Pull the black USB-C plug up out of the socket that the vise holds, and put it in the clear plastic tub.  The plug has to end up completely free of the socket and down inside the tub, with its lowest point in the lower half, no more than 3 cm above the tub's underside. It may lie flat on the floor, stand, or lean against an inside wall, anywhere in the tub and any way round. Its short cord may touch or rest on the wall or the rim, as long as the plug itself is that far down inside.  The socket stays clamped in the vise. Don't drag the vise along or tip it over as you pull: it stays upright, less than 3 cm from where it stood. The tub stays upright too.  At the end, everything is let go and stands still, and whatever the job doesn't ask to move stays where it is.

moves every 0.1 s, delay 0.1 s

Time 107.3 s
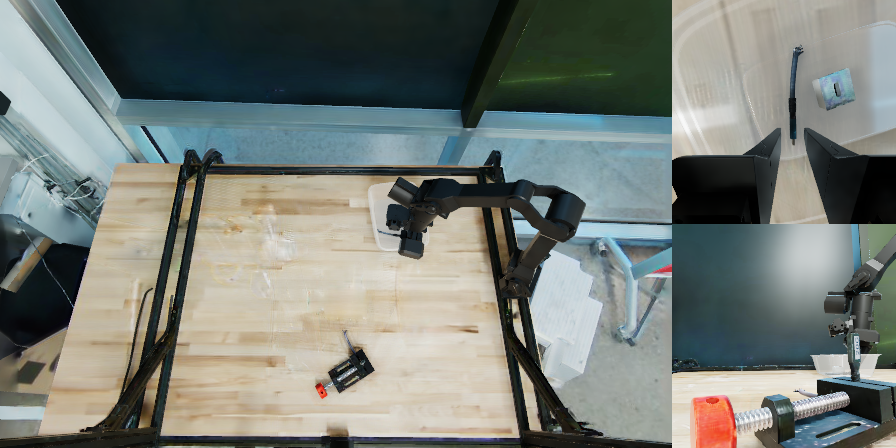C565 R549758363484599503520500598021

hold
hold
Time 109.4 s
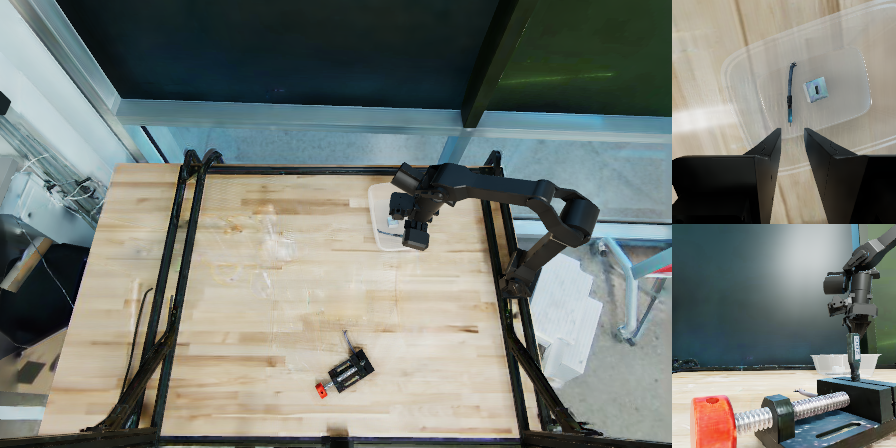C565 R549743363484599503520500598021

hold
hold
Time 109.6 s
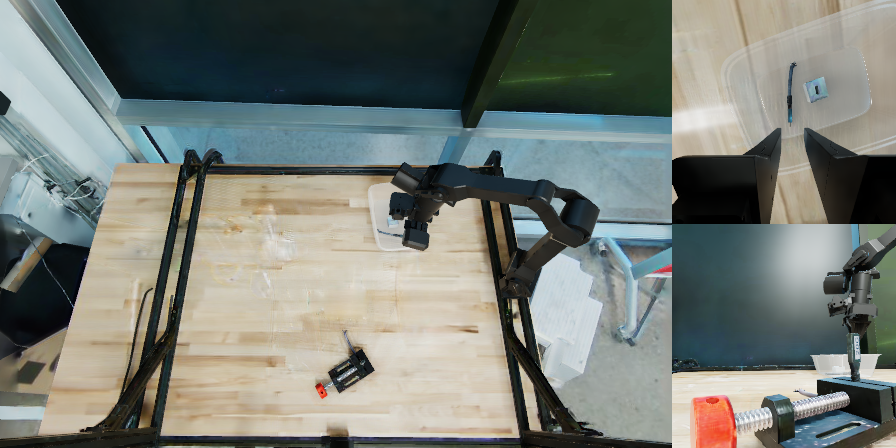C565 R549743363484599503520500598021

hold
hold
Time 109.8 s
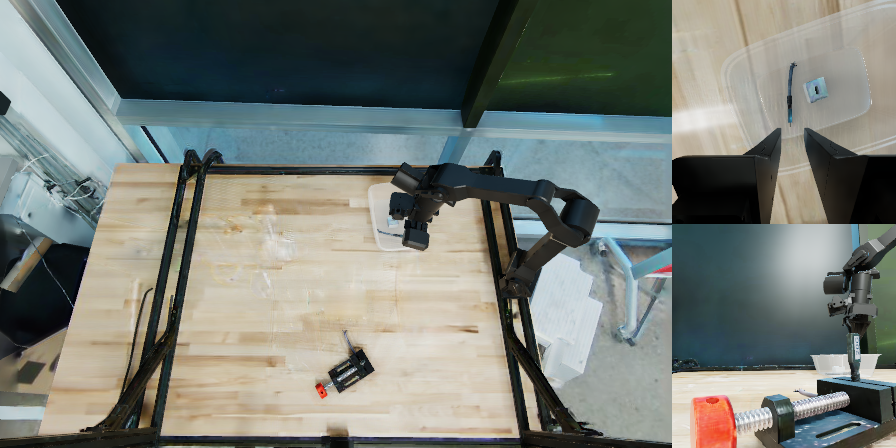C565 R549743363484599503520500598021

hold
hold
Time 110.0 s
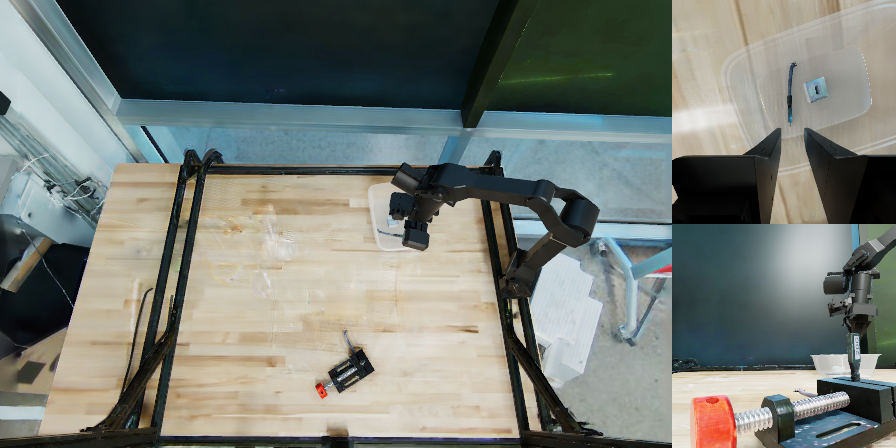C565 R549743363484599503520500598021

done
